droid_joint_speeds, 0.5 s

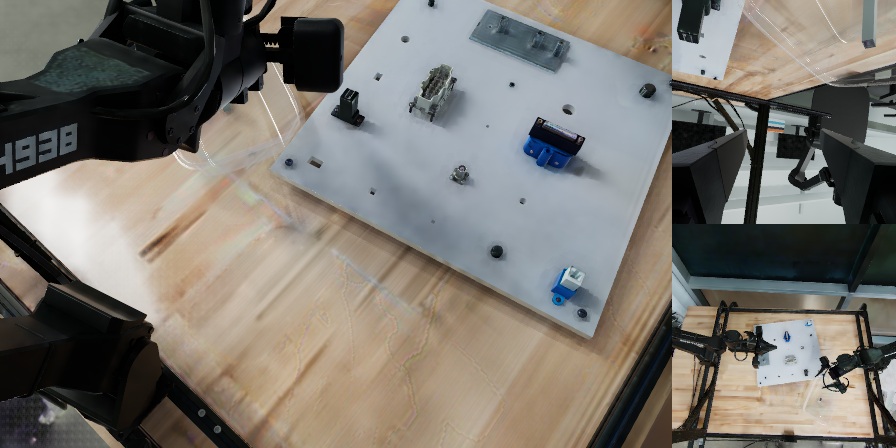R joints 15 66 30 2 -10 -14, 321 120 150, 73 39 -55, -53 84 -10, 56. Camera 53 -202 551, 35 29 -89, 65 -76 1

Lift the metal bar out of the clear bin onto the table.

[0.13, 0.31, 0.23, -0.34, -0.13, -0.21, 0.45]
